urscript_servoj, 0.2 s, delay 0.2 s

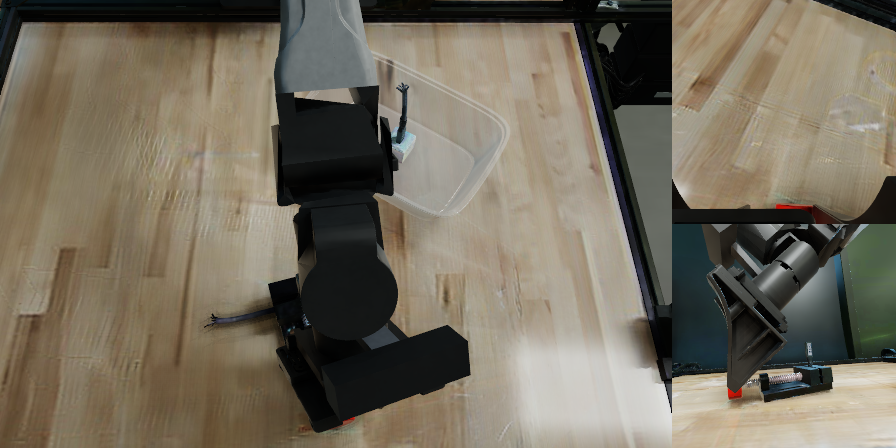R joints 6 123 83 -6 -4 -16, 529 56 36, 69 15 -71, 34 -93 14, 54. Camera 628 43 584, -45 0 -89, 0 100 0
servoj([0.1038, 2.1532, 1.4537, -0.0983, -0.0746, -0.2709])
rq_move(70)

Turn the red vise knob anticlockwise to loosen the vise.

servoj([0.2284, 2.1309, 1.3138, 0.1317, 0.3108, -0.4601])
rq_move(71)
